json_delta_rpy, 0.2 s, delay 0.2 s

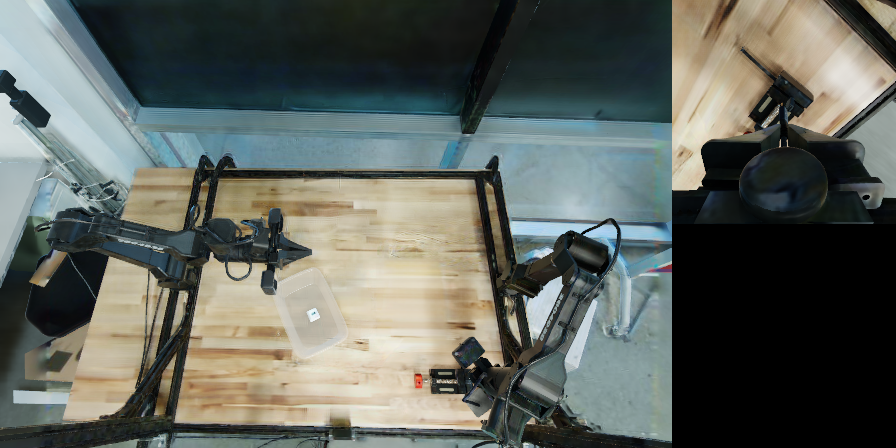R 151 252 126, 10 -6 -99, -62 78 -11, 7. Camera 455 294 1046, 3 -42 -91, -100 -3 -2

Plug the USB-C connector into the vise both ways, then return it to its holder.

{"arm": {"position": {"x": 1.1, "y": -0.4, "z": -0.1}, "rotation": {"roll": 2.3, "pitch": 3.7, "yaw": 22.6}, "grip": 0.00}}
